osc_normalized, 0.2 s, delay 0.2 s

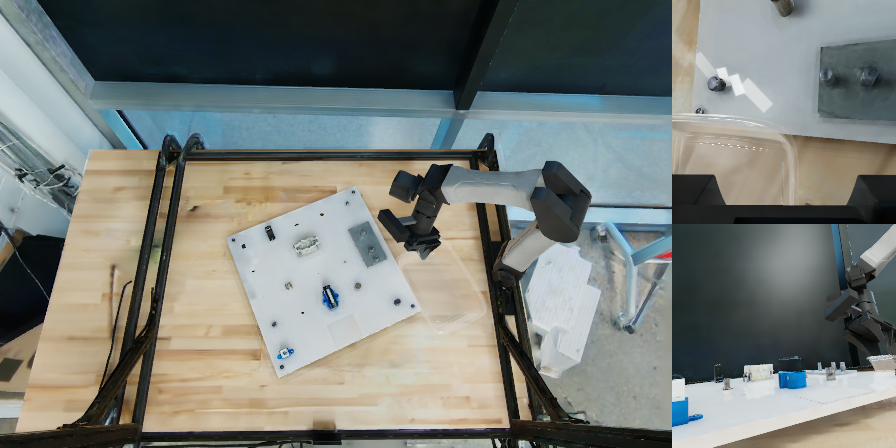R 216 -58 45, 20 47 -86, 43 -83 -36, 34. Camera 451 304 1059, -1 -40 -92, -100 0 1

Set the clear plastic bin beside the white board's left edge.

[-0.002, 0.001, -0.002, 0.007, 0.004, -0.003, 1.00]
